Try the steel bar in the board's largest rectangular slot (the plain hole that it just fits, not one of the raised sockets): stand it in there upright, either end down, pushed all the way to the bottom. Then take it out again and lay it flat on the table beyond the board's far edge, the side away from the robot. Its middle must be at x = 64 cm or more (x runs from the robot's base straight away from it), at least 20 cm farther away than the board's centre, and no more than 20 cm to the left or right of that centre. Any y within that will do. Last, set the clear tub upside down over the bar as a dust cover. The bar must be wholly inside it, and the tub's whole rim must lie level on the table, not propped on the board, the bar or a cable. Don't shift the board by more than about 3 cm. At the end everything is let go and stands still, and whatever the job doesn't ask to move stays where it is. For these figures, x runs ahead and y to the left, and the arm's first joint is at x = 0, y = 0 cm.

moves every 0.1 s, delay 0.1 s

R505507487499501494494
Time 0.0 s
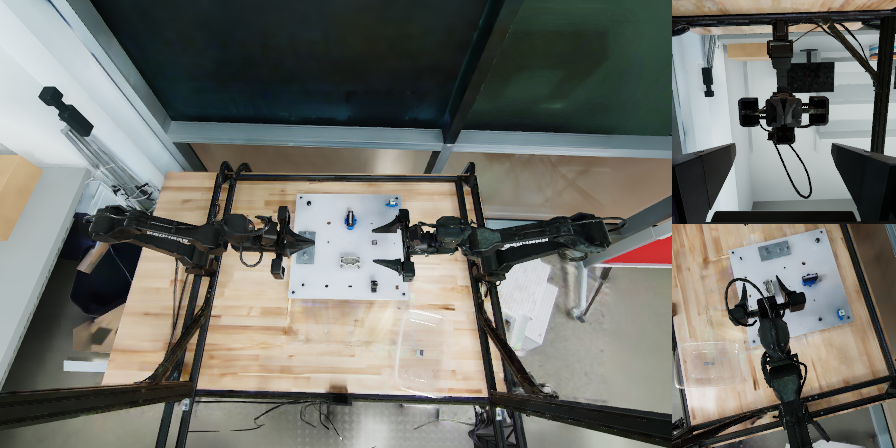C565 R518692318401510502498497400080

R509512474498502489494
R510513475499502488500
R510513476498503488494
R511514472498503487494
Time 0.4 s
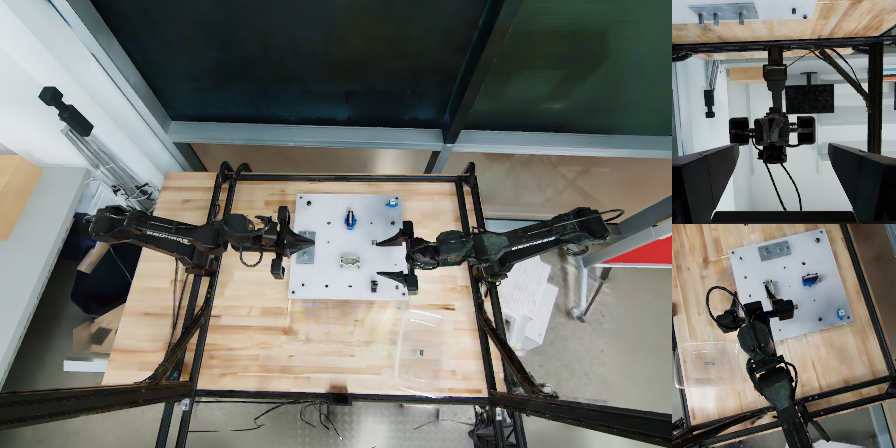C565 R521696309403524503496497400074

R510513474499502488500
R510513475499502488494
R511515472498502487495
R510514473498502488500
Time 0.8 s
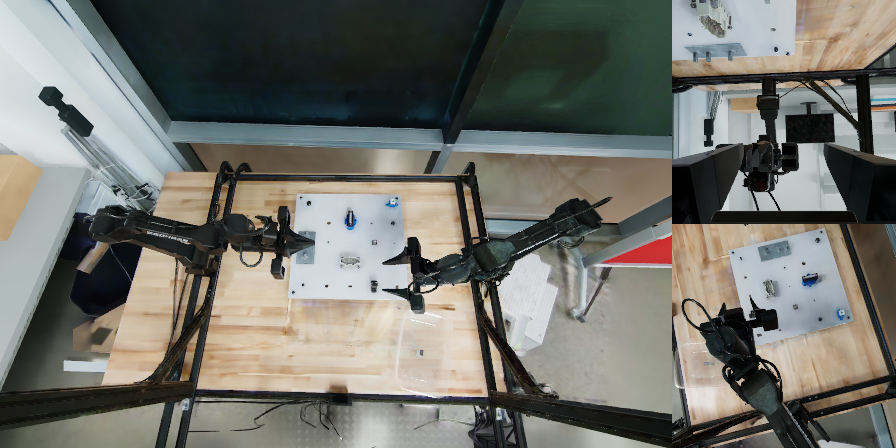C565 R525701298409540505493497400066

R510513474498502488494
R511514472499502487494
R510513474499502488500
R510514474499502488494
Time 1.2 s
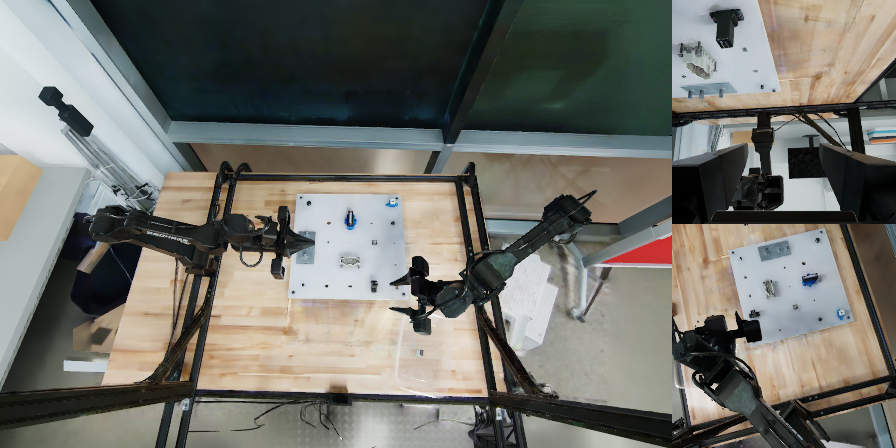C565 R529707287417556507489496401059

R511515471499502487494
R510513473499501488500
R511513474498502488494
R512514472499502487494
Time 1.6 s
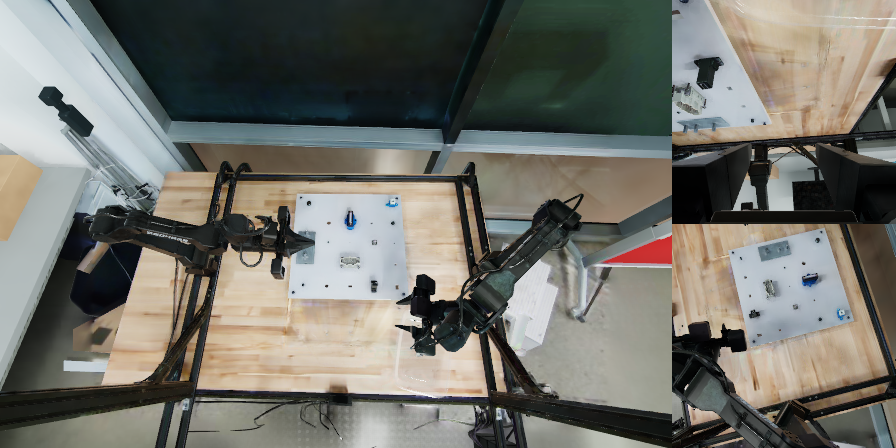C565 R533712277427567508485496401053

R511514473499502488500
R512516474499502488494
R514517474499501488495
R516518473499501488500
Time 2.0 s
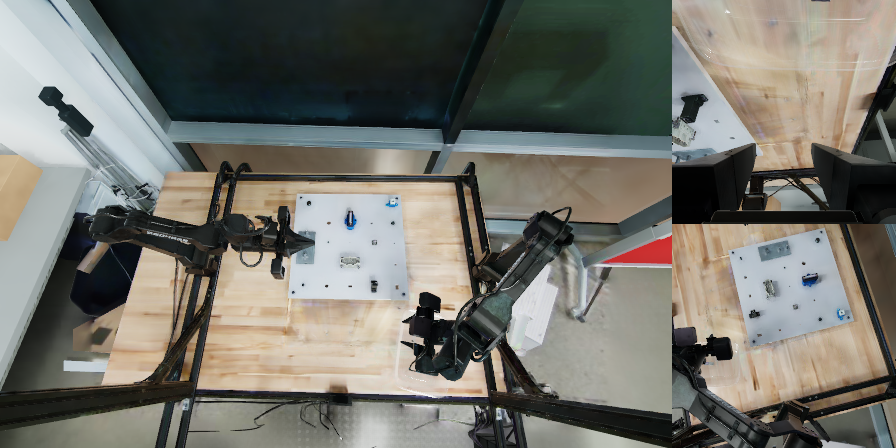C565 R537717267439579509482498402046

R518521478499502490500
R520525482499501492500
R519525485499501493500
R513516492500501496500
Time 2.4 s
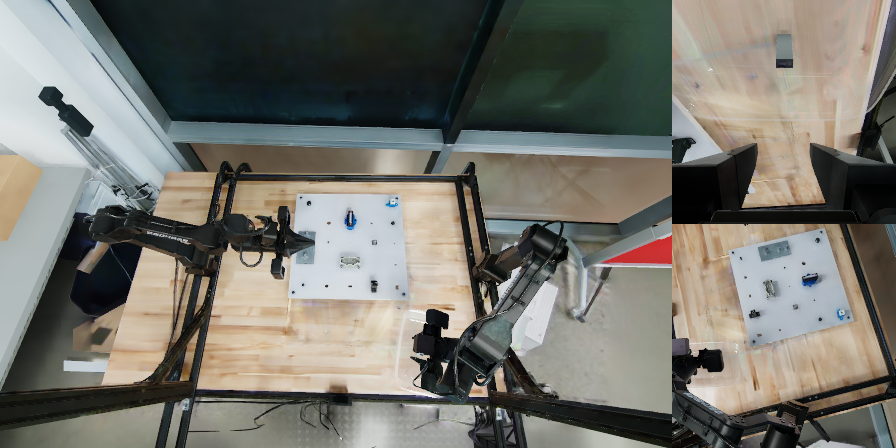C565 R546727257452587509480499402043

R510512497
R510513499
R511514500
R509511500
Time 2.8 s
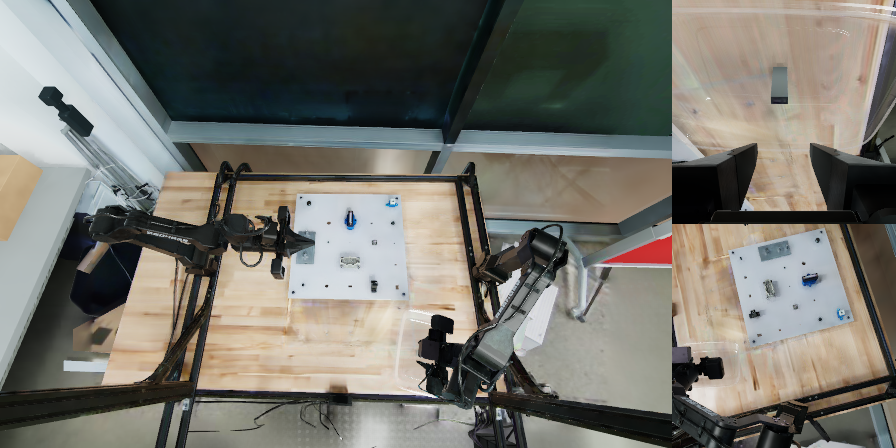C565 R550732255454588510479500402043

R507508501
R505507500
R504506500
R504505500
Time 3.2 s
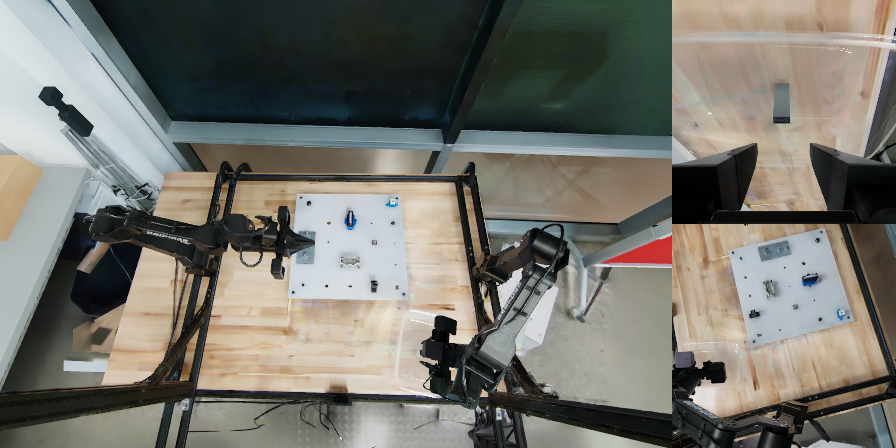C565 R553735255454588510479500402043

R504505501
R504505501
R503504500
R502503500
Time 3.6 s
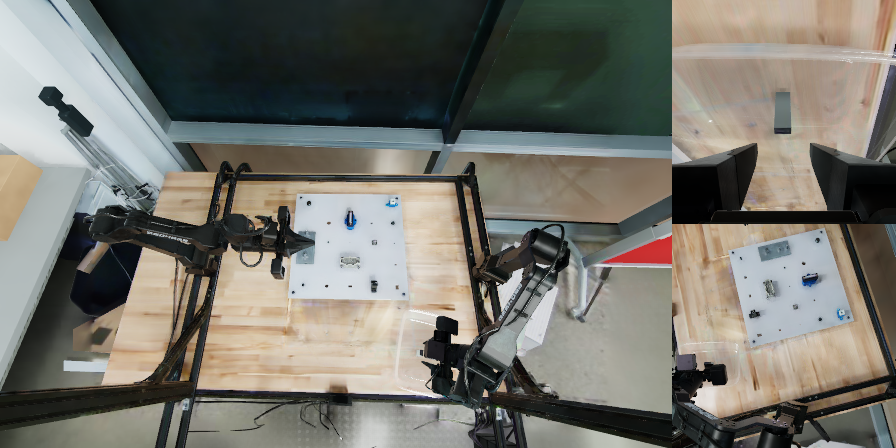C565 R555737255454588510479500402043

hold
hold
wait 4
R498507501500500499494
R497512502500500499494
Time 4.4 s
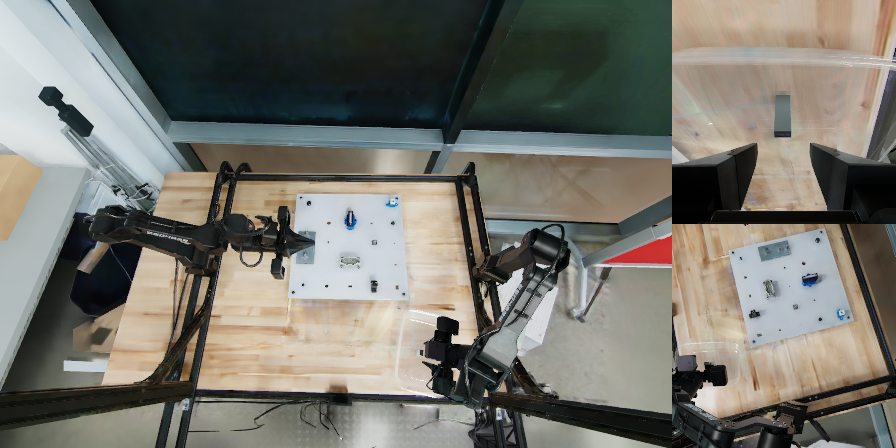C565 R555738255454588510479500402042

R497513501
R498510500
R499505500
R499505500500499500495
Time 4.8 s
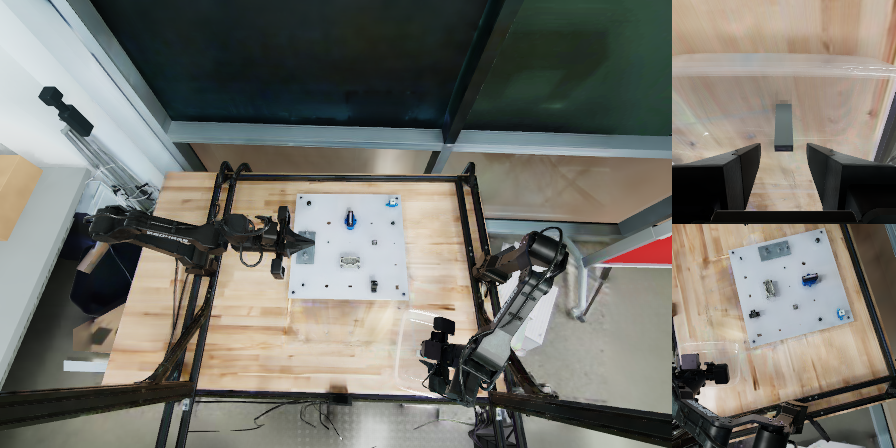C565 R554742256454588510479500402038

R499505500500499500495
R498506499
R498505499
R499504500
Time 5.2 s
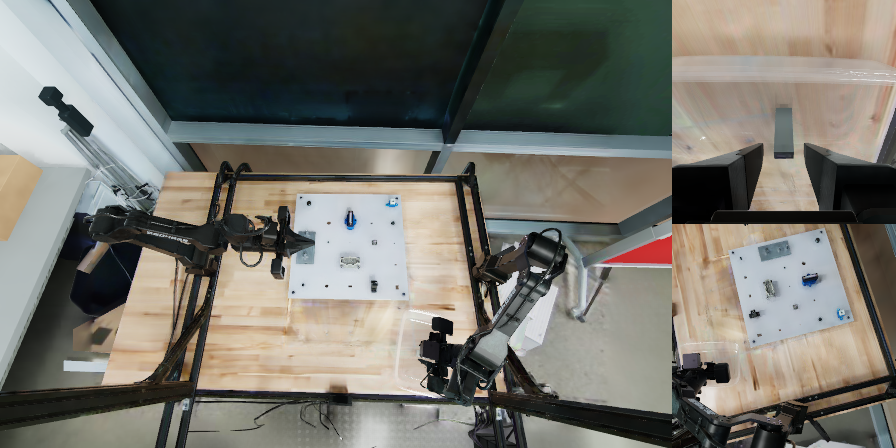C565 R553744256454588510479500402033

R500504500500500500494
R500505500501500500494
R500503500500500500469
R500500500500500500472
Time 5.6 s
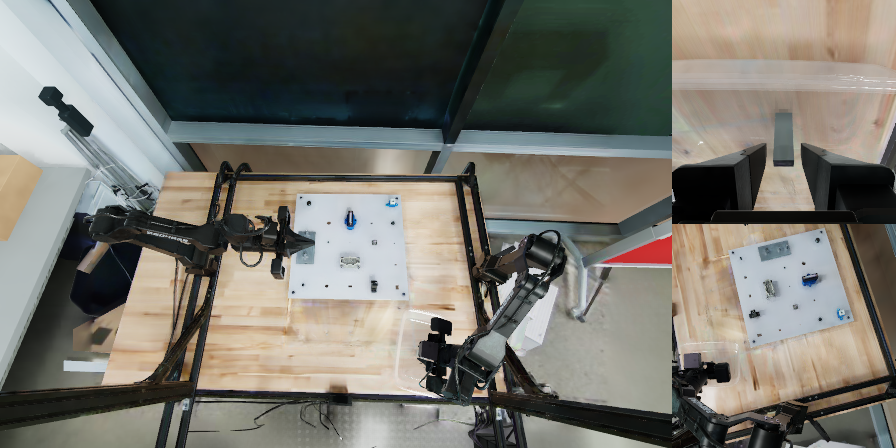C565 R553746256455589510479500402028

R500500500500500500484
R500500499500500500485
R500500500500500500485
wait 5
R500478500
R501456501
R499449509499499501490
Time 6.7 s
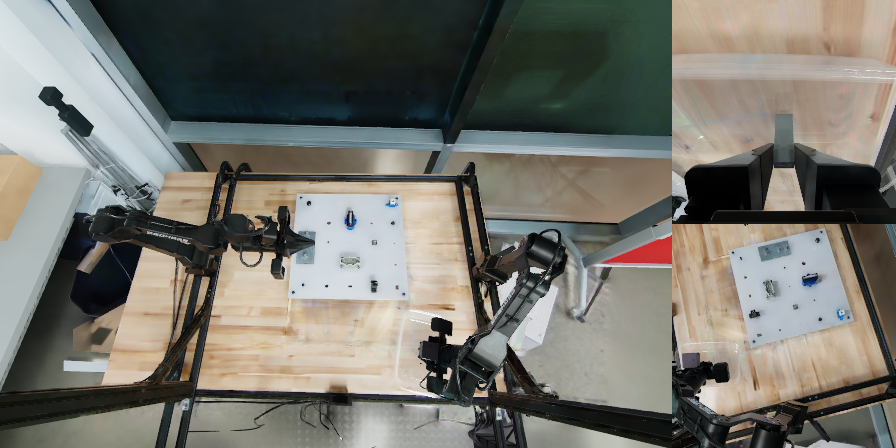C565 R553744255454588510479500402016

R498454519498498501490
R494473528497497502490
R494490533497496502490
R494499534498496502490
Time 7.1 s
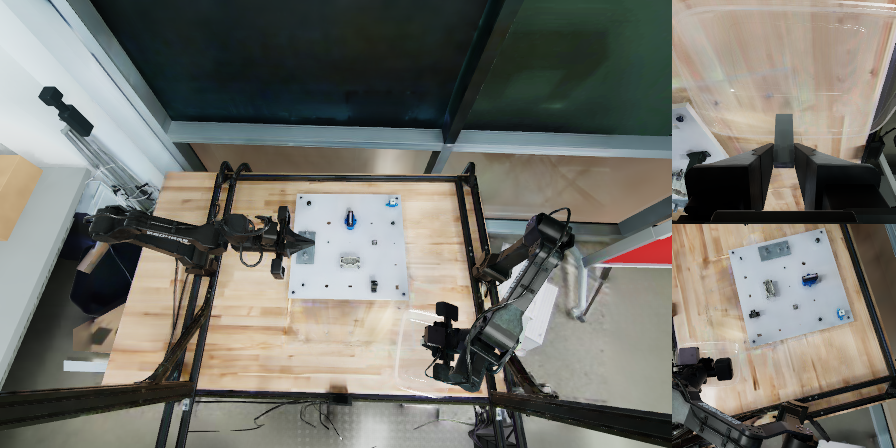C565 R552726264453588506482497402016

R494498534497496503490
R494498535497496503490
R494500534497496503490
R494499534497496503490
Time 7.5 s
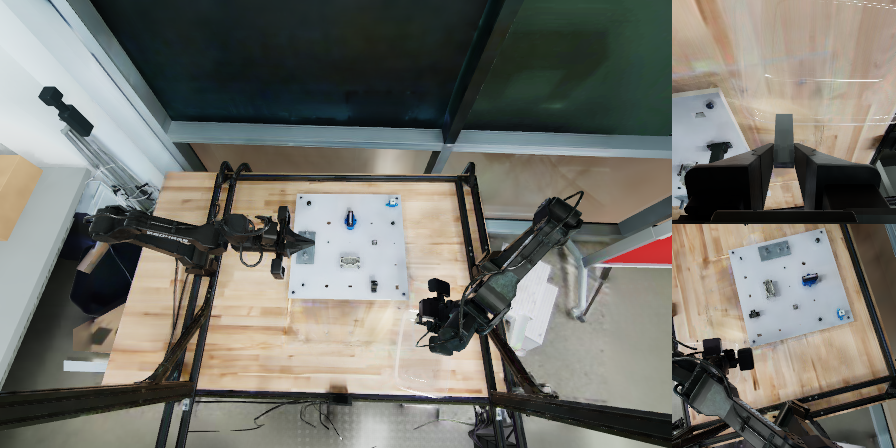C565 R550726276450587500487493401016

R494499535497496502490
R494499534498495502490
R493501535498495502490
R492503533497496503490
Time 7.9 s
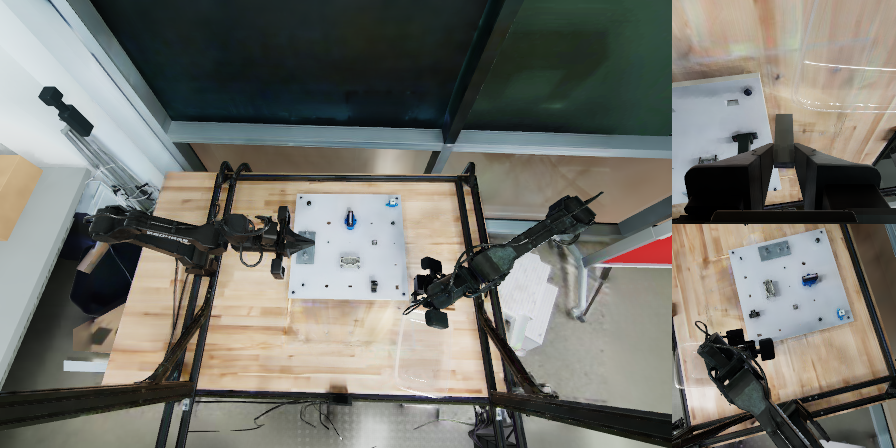C565 R548726290448585494492488401016

R493503530497497503490
R497502519498497501490
R496507510
R494512505
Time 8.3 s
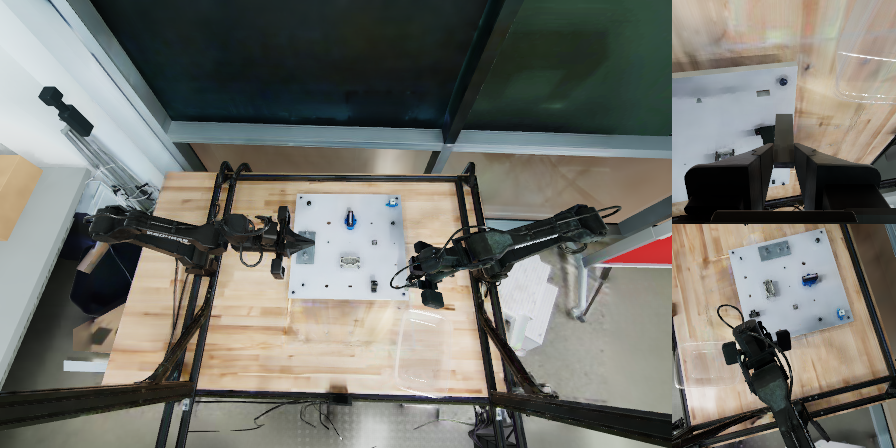C565 R546727302446583487498484401016

R494514504
R495510503500499501490
R497509502
R498508502
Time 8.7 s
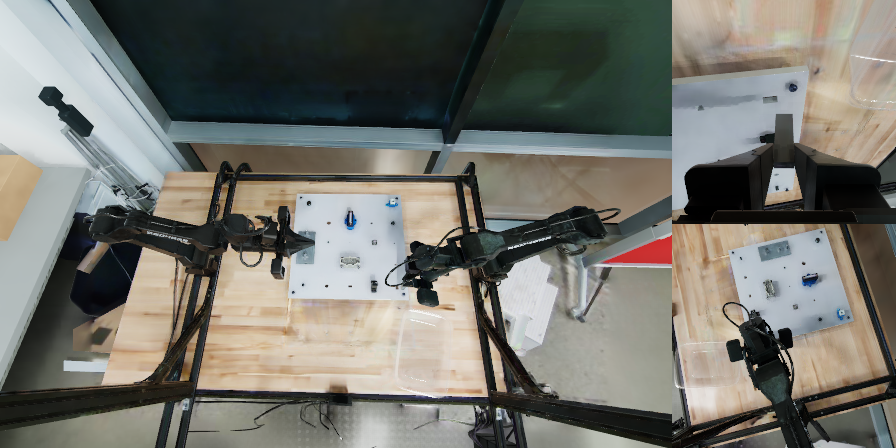C565 R544732304446583487499483401016

R498506502
R498505501
R498506501
R498506502
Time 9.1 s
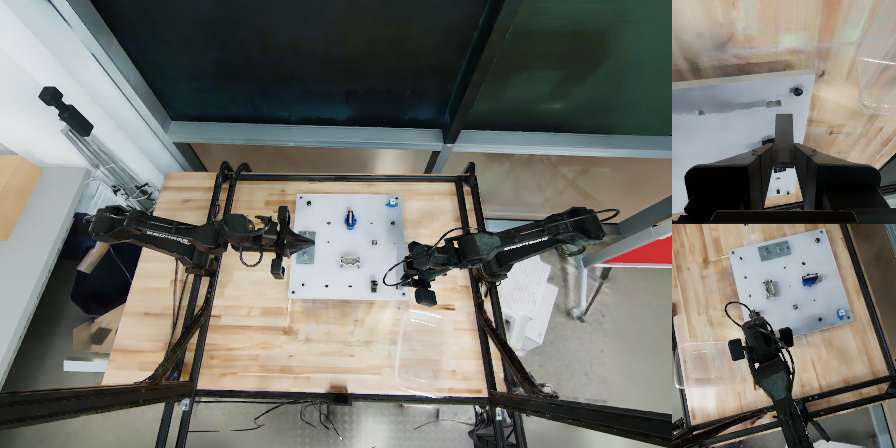C565 R543734304446583487499483401016

R498504501
R499502500
hold
hold
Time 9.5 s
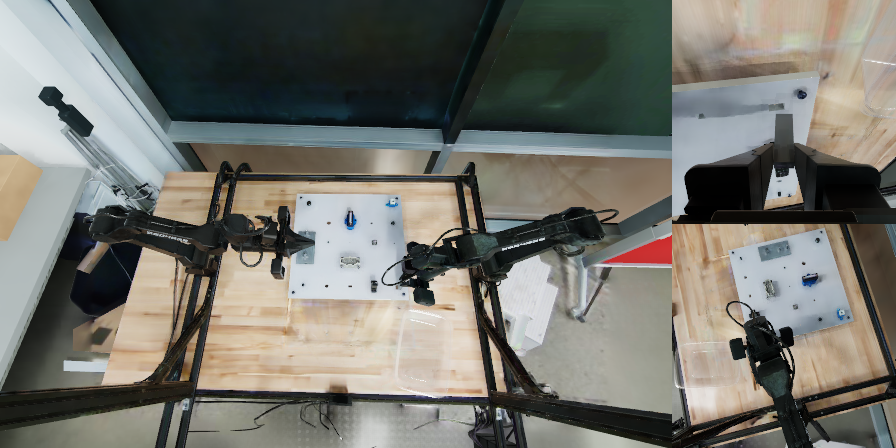C565 R543736305446583487499483401016

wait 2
R498502500496499493490
R497503501493499486490
R495503502492500482490
R495505502493500481490
R494505501495500482490
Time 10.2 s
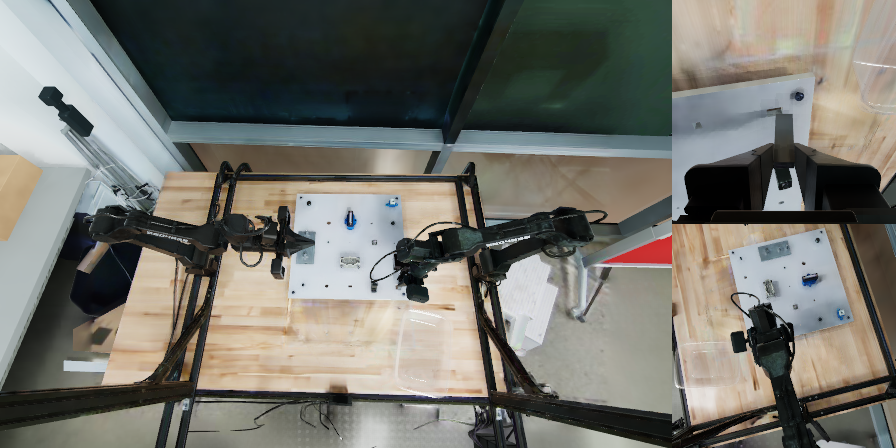C565 R541737305462590479495475403016

R494506500498500483490
R496506500500500490490
R498506501500500496490
R498505503
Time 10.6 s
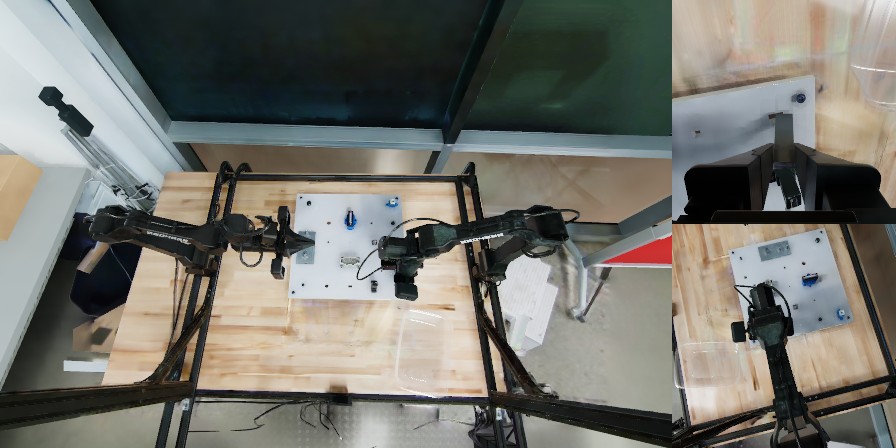C565 R540739305479595476490473404016

R497504506
R496502507
R495501507
R498500504505499505490
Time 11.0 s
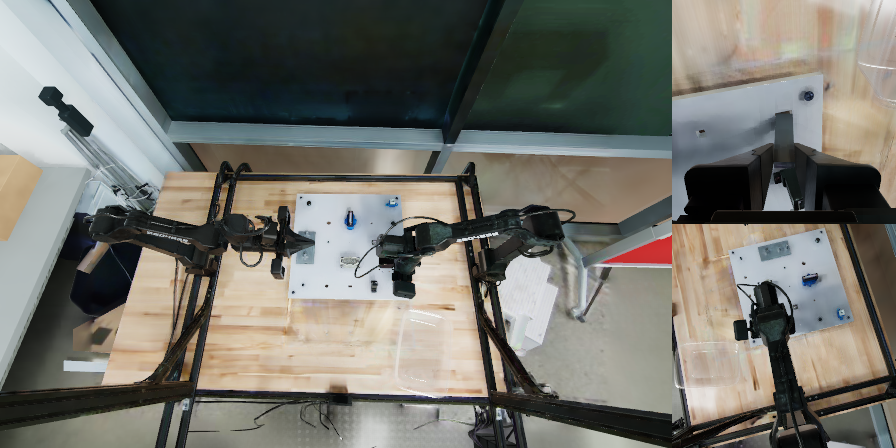C565 R539740307480595474490472405016

R500500501510498511490
R501500500513498513490
R502500499513499513490
R503501499512500512490
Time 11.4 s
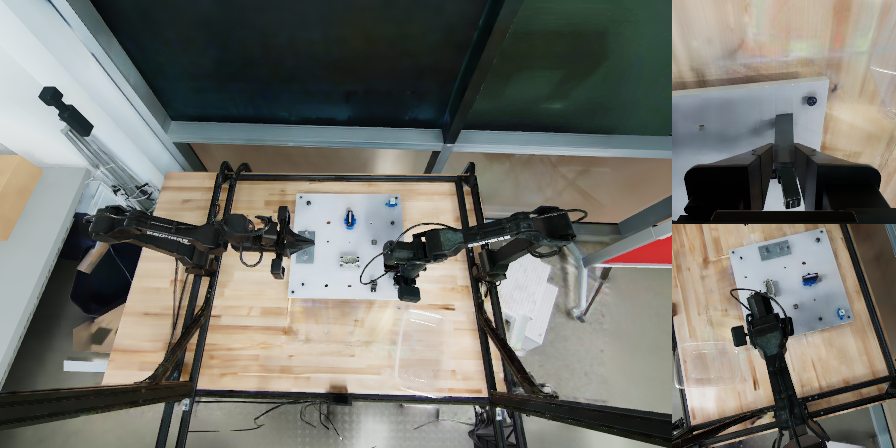C565 R539741306469594485497483402016

R502501499511500511490
R501500500507501507490
R502501499505501506490
R501501499505501507490
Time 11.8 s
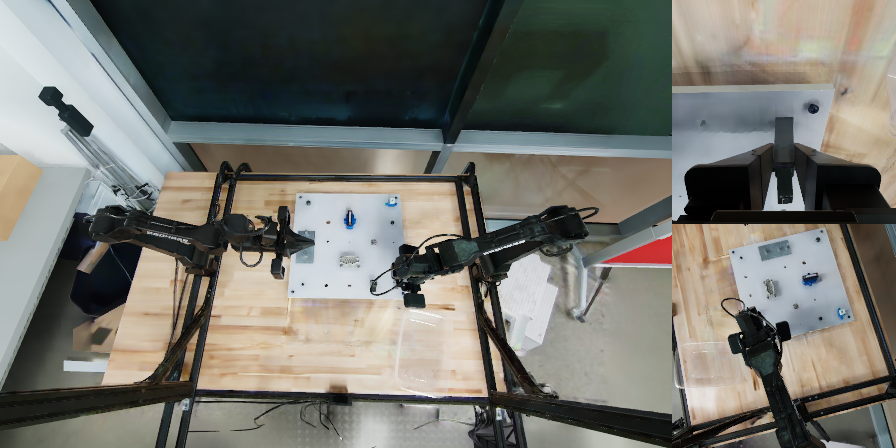C565 R540741306457590496499496400016

R502503499504500504490
R501504498
R500503499
hold
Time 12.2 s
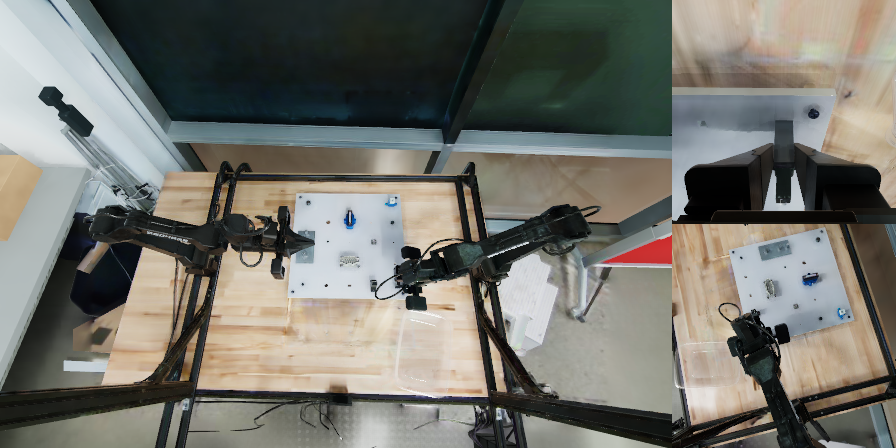C565 R540742305453588501499500400016

hold
hold
R500505500
R500509500
R501511500
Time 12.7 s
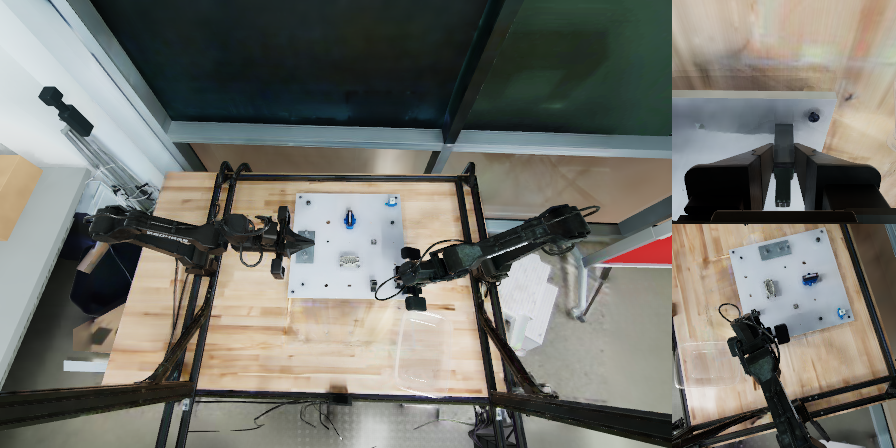C565 R540743305453588501499500400016

R500510500
R500507500
R500504500
R501503500
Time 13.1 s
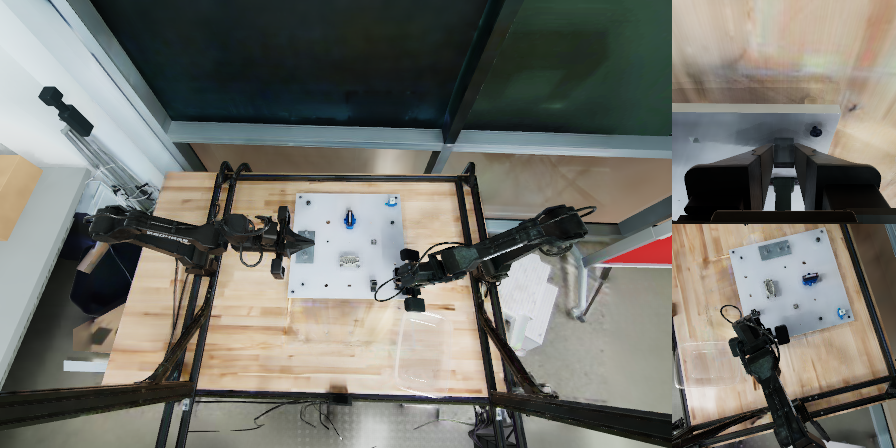C565 R540747305453588501499500400016

R500502500
R500501500500500499514
R500501500500500499512
R500501500500500500510
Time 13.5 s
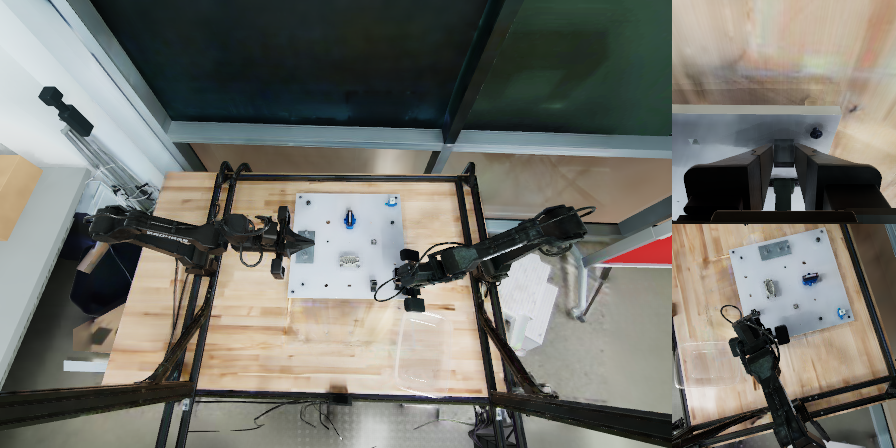C565 R540747305453588501499500400021

hold
R501502500
hold
R502500499500500493500
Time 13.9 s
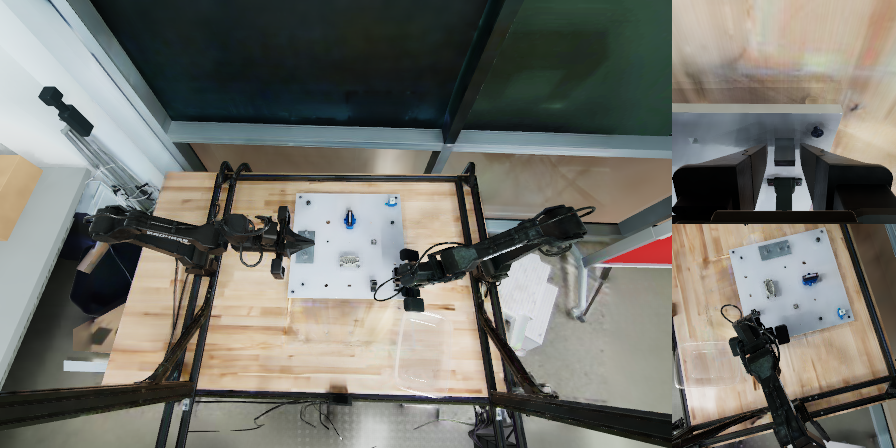C565 R540747305453588501498500400026

R503500499500500486500
R502498500499500483500
R503499500499500482500
R502499499500499483505
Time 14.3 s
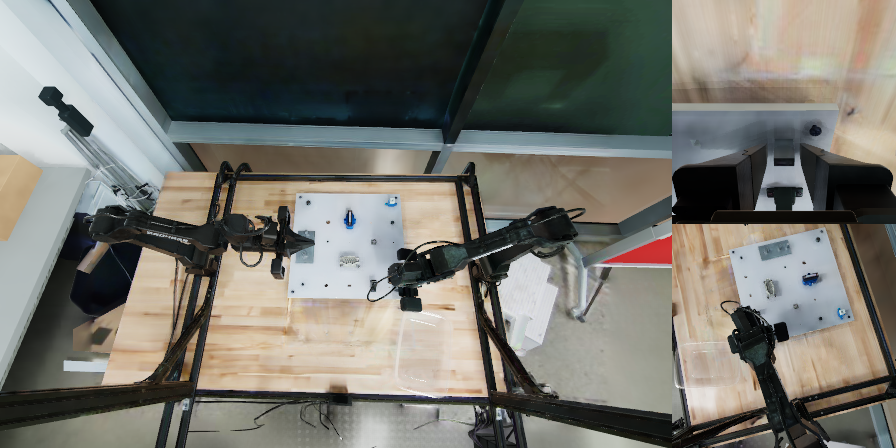C565 R541747305469595500498500400027

R502499499500499483505
R502500499500500483500
R502500499500500483500
R502500500500500482500
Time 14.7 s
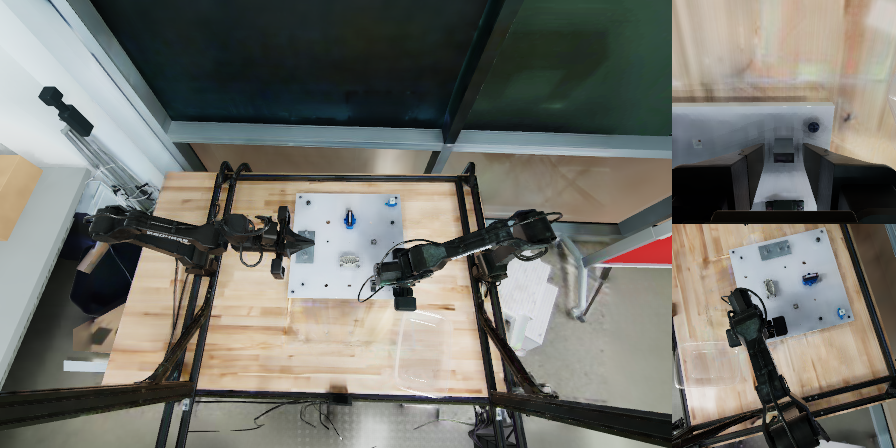C565 R541746305490599500498500400031

R502500500500500482500
R504500500500500482496
R505501500500499482500
R504500501500500489470
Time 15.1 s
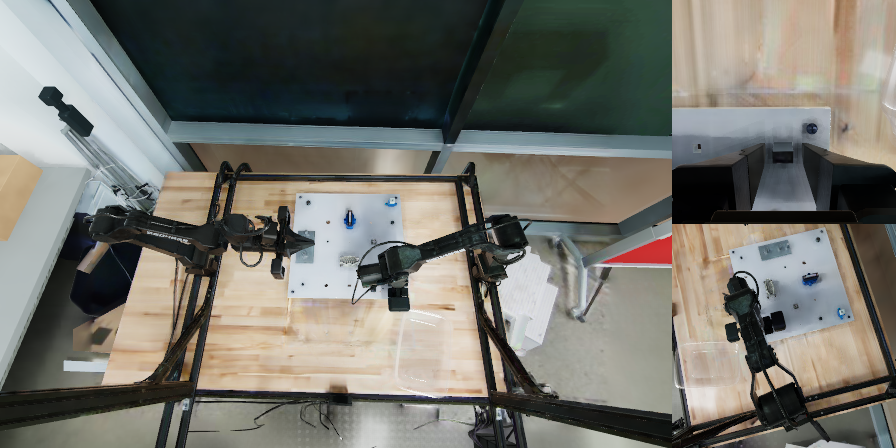C565 R542747305517598500497500400029

R502500500499500496472
R500500500500500500484
R500501499500499500485
R500500499500500500485
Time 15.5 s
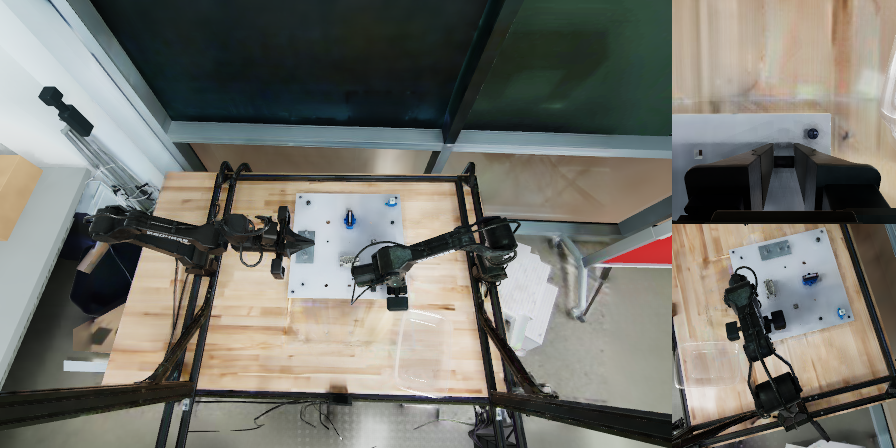C565 R543746305524597499498500400016

R500489499
R500478500
R499471500
R500470499500500502490
R495466495500499507490
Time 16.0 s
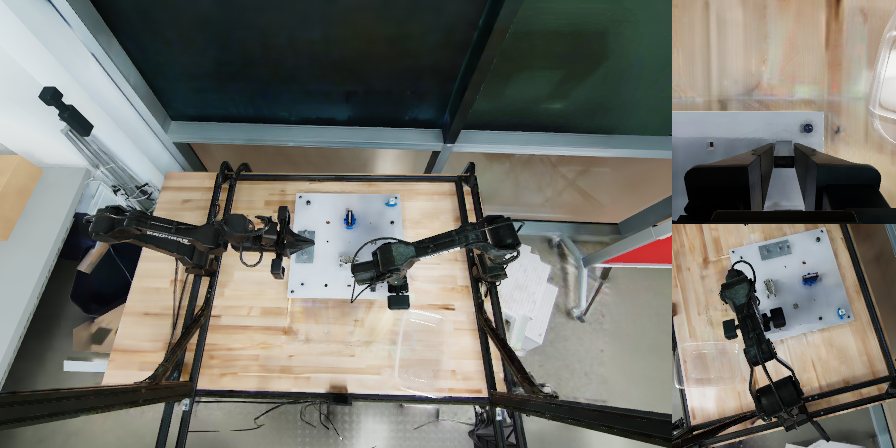C565 R543738305524597499498500400016

R491461492500500512490
R493475495500500509490
R498492499500500503490
hold
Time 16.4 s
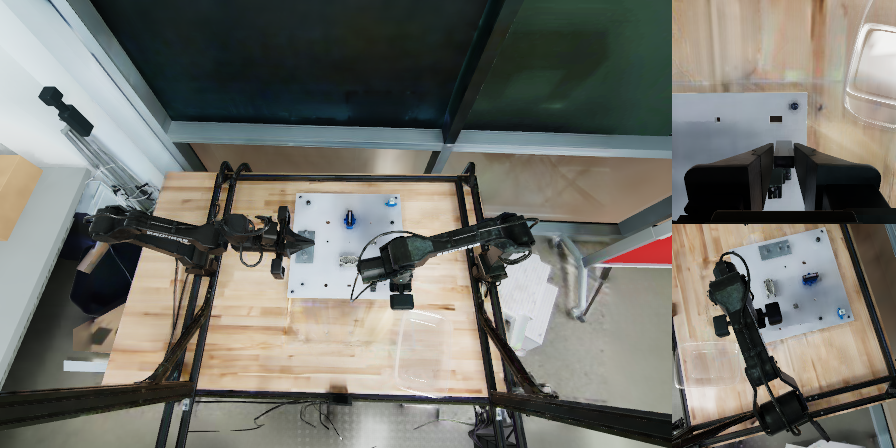C565 R540727303513599499497499400016

hold
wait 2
R488495492500500506490
R475490484500500512490
R471488482500500514490
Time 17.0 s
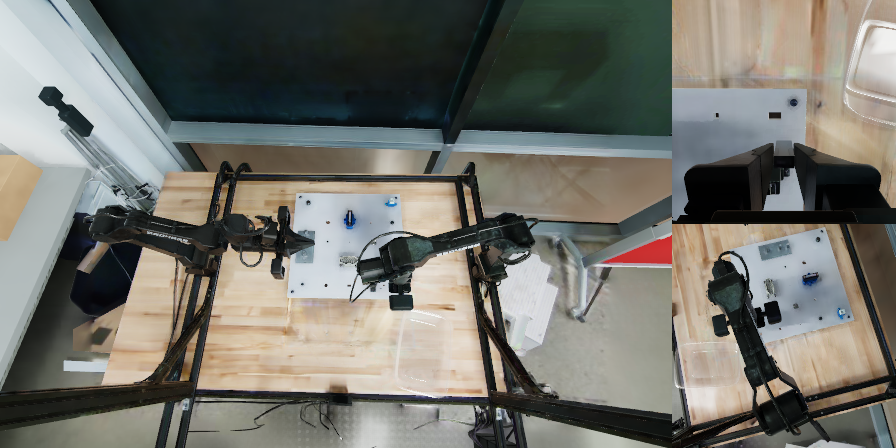C565 R537726301509600499498499400016

R469493485500501516490
R467497486500501519490
R465501488500500520490
R466502489500500520490
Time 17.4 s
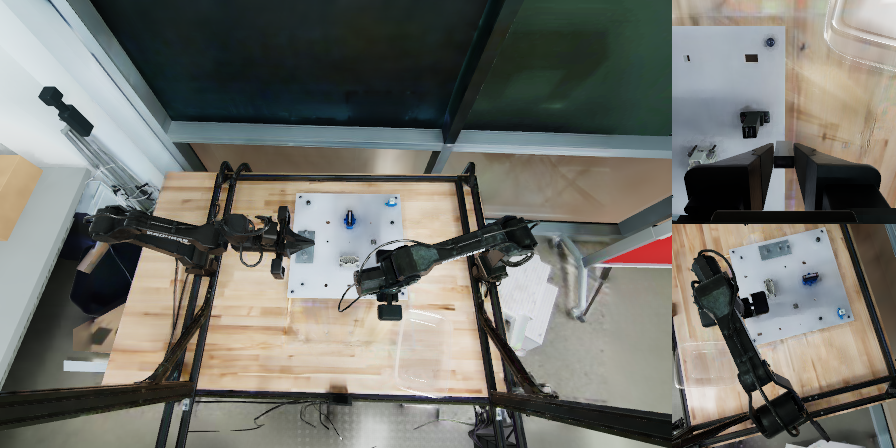C565 R525725295485599500498500400016

R466502490500501520490
R466502490500501521490
R466502490500501521490
R467503490501500520490
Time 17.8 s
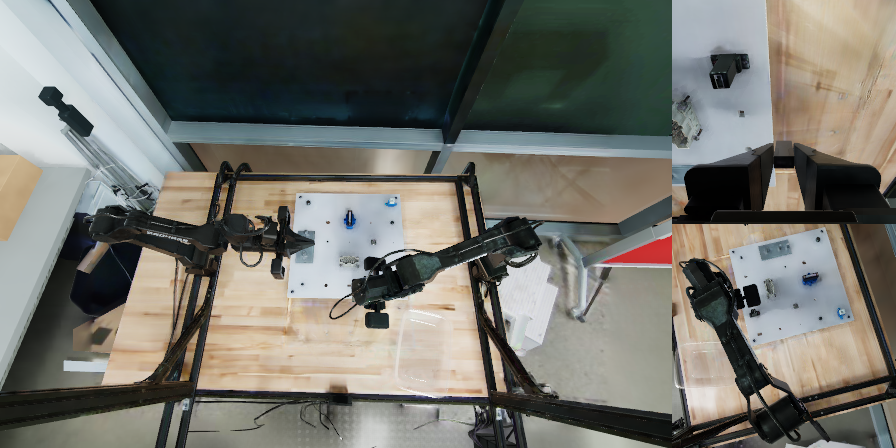C565 R511727291458591501498500400016

R466503490501500520490
R464505491500501520490
R463506494500502517490
R463506495501502514490
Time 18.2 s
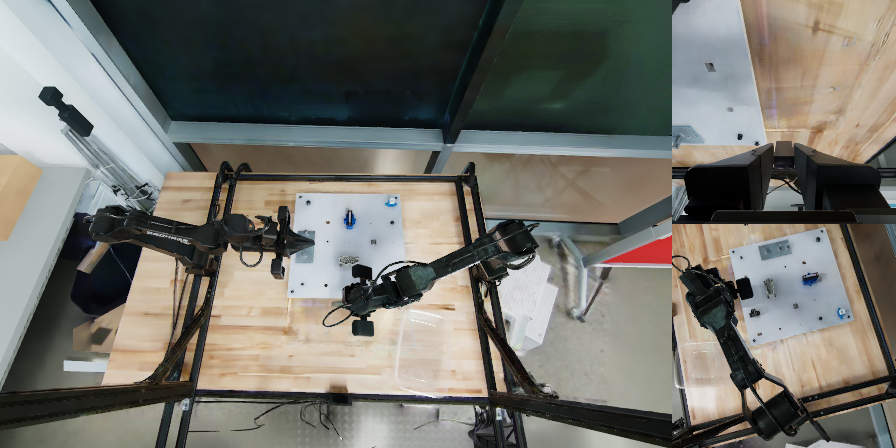C565 R499728288437578502498500400016

R465505497501502513490
R465506500500503510490
R464508502500504508490
R464509502501504507490
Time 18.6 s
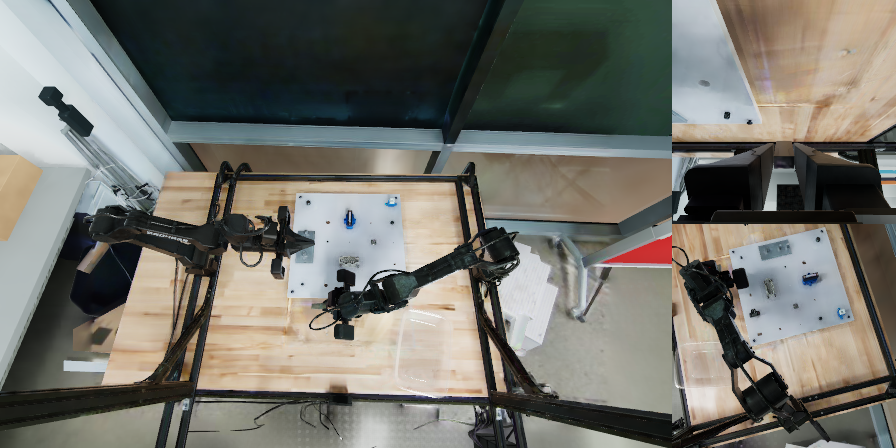C565 R484732287425566504495501400016

R477505502500502505490
R477505503500502504490
R470506505500504504490
R464510506500505504490
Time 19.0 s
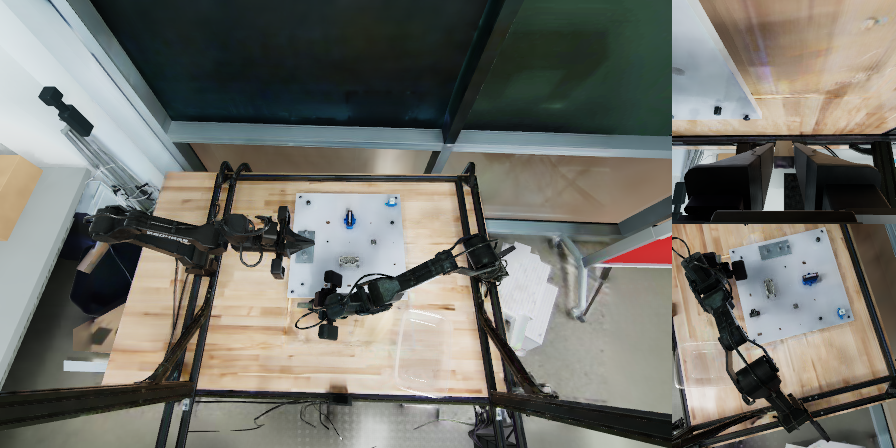C565 R471736288420560508490501400016

R477505504500503502490
R477505504500503502490
R470507504500503504490
R464509505500504505490
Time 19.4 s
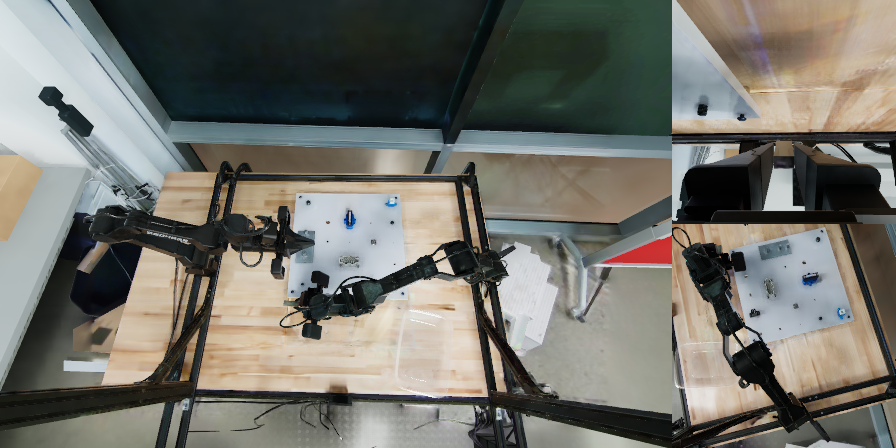C565 R461740290419557512486501401016

R478506505501503502490
R480507506500502501490
R474509509500502502490
R471511510
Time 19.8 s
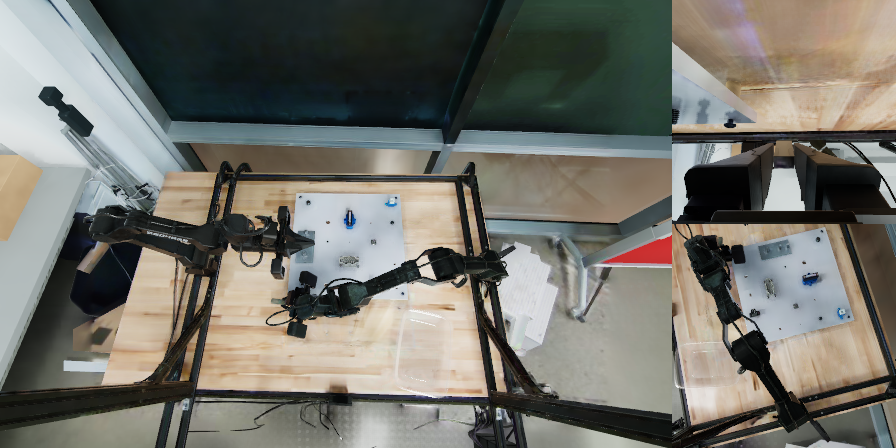C565 R450744292417554516482501402016

R476510511
R481508509
R485507508
R488505506
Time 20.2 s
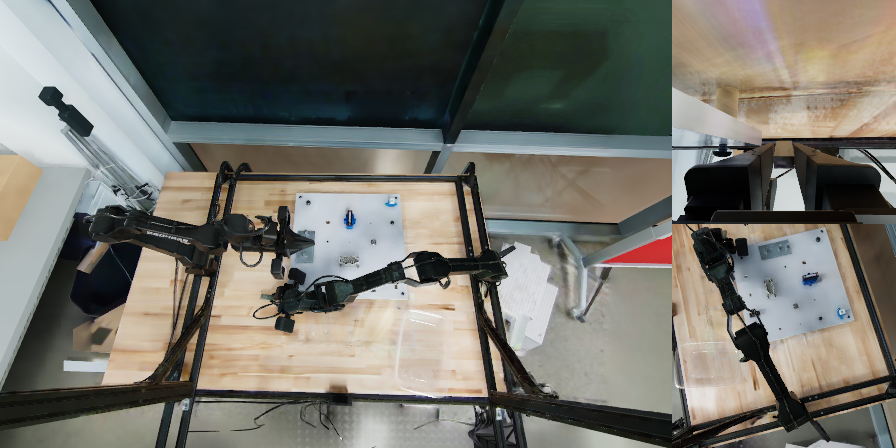C565 R441748297417553517480501402016

R491505505
R493505504
R495505502
R497504503
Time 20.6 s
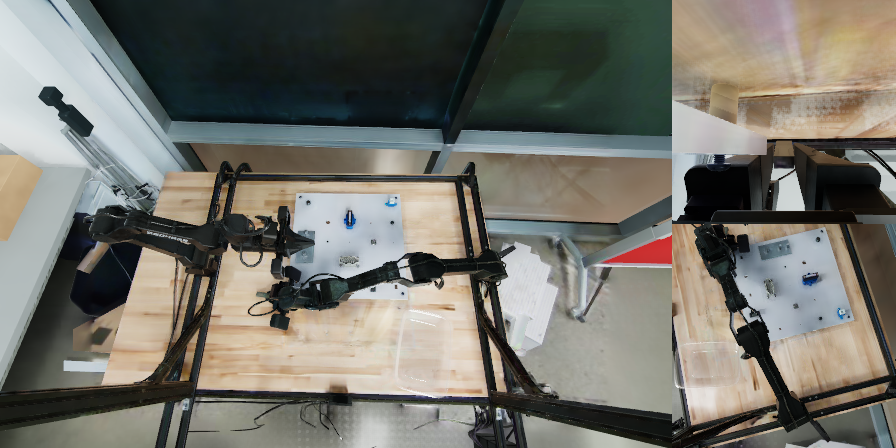C565 R438749298417553517480501402016

R498504502
R497506503
R497506503
R497507502
